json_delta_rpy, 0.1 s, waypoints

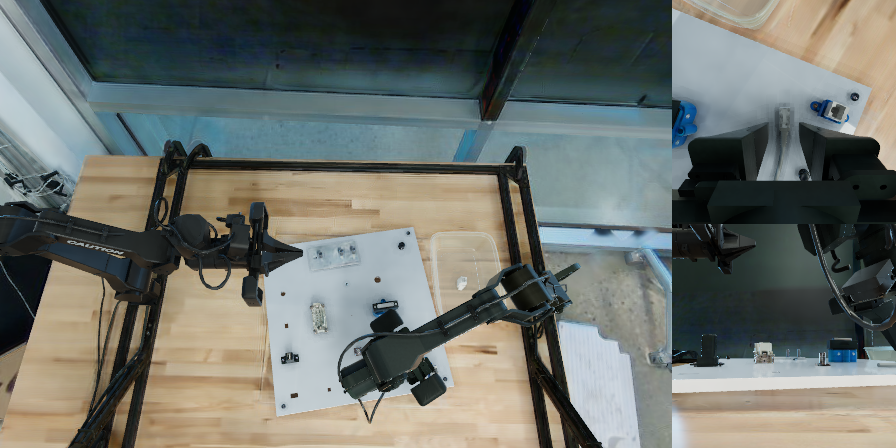R 300 134 63, -33 -21 -92, -54 84 0, 29. Camera 472 307 1043, 0 -44 -90, -100 -3 1

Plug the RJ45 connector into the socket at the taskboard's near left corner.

{"arm": {"position": {"x": -0.3, "y": -0.2, "z": -8.1}, "rotation": {"roll": -0.6, "pitch": 1.0, "yaw": 0.1}}}
